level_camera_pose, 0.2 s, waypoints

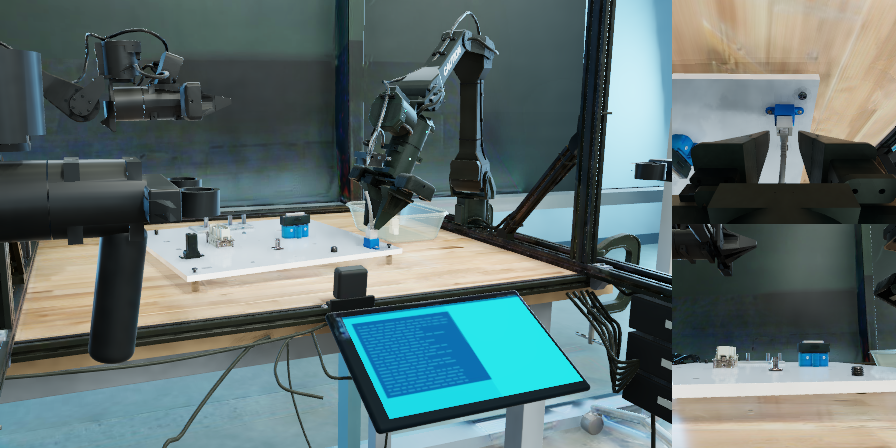R 68 190 1082, -39 90 -21, 50 1 -87, 28. Camera 266, 0 18 98, 100 -1 0
R517548521461590479550501413028

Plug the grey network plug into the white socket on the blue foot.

R518545521461589478550500413030
